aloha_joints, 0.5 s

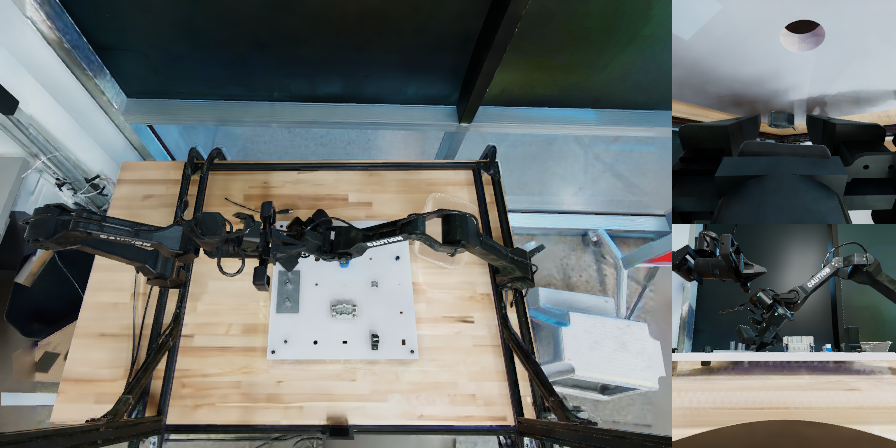R joints -6 138 99 -5 27 23, 593 -134 38, 59 -50 -63, 64 77 -1, 46. Camera 464 279 1022, 0 -41 -91, -100 1 -1
[-0.096, 2.402, 1.725, -0.085, 0.463, 0.395, 0.58]

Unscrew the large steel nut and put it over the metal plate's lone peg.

[-0.099, 2.391, 1.706, -0.074, 0.457, 0.394, 0.00]
